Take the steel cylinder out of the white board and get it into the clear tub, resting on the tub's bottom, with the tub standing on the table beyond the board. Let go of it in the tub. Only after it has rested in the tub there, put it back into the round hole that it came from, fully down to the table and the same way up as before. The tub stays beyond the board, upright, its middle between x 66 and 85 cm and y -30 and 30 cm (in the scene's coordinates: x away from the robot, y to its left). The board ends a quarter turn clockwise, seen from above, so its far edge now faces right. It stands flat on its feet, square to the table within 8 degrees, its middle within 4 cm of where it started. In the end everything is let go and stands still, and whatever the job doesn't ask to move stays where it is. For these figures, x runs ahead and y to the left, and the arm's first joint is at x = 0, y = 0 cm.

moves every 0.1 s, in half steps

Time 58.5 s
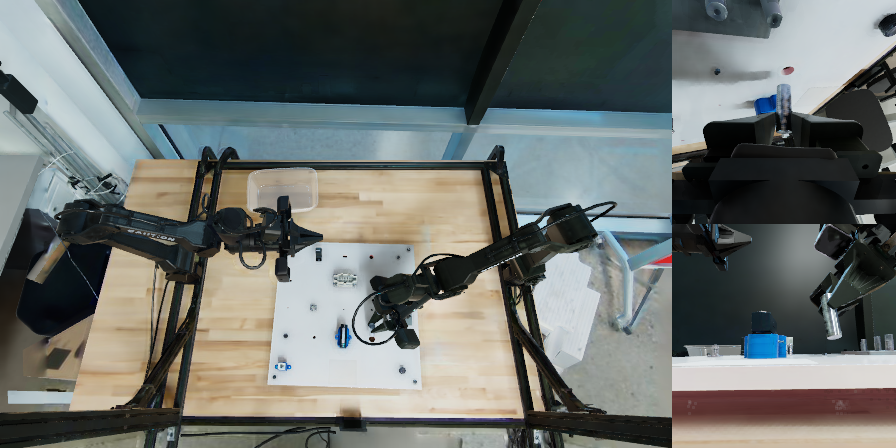C565 R520742291438568461531475408016

R503512494
R503512494500498498490
R501512494
R499512494
R500508496
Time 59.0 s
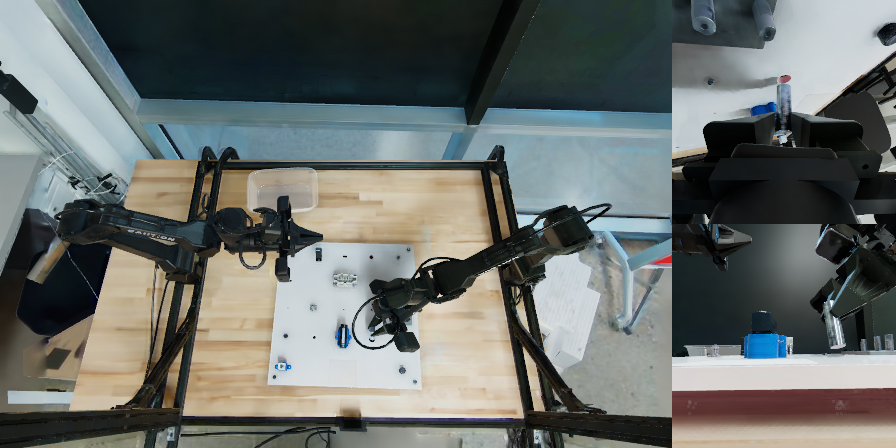C565 R521745289439568460531475409016

R502504498
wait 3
R503502494
R503502492
R503502492
hold
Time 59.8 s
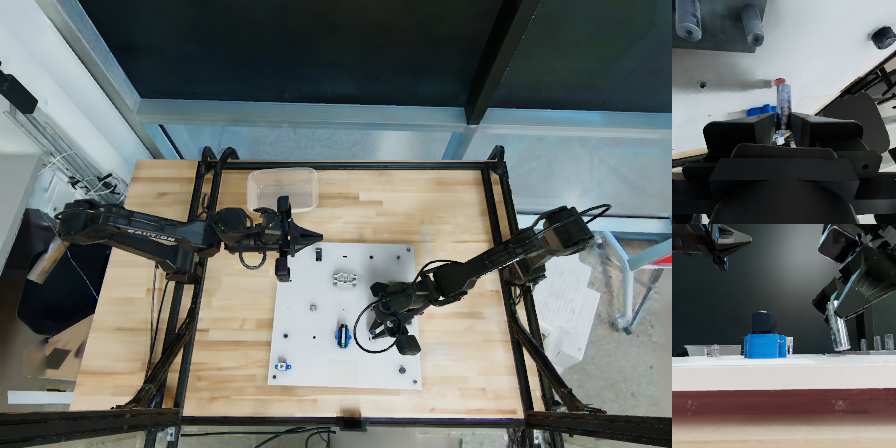C565 R521745288439568460532475409016

hold
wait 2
R500504502
R502506502
R502510502
R502512500
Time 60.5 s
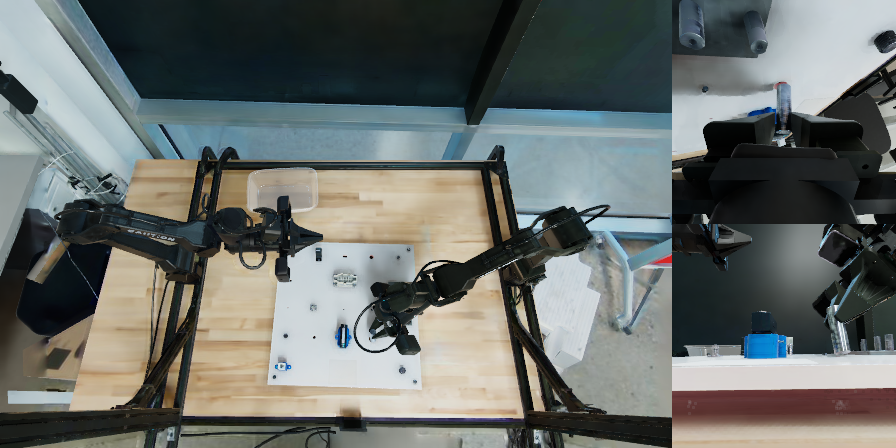C565 R521746288439568460531475408016

R502510500
R502508500
R500510502
R500514502
R502514500
